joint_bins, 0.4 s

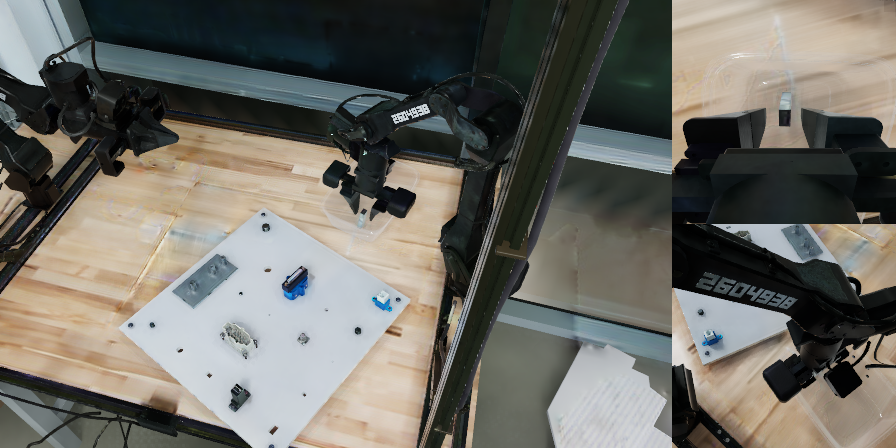R joints -31 90 48 -45 -3 72, 225 -123 47, 7 2 -100, 97 -24 7, 32. Camera 76 640 905, 17 -63 -76, -97 -26 -1

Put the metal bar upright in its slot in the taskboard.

128 127 127 130 128 128 0
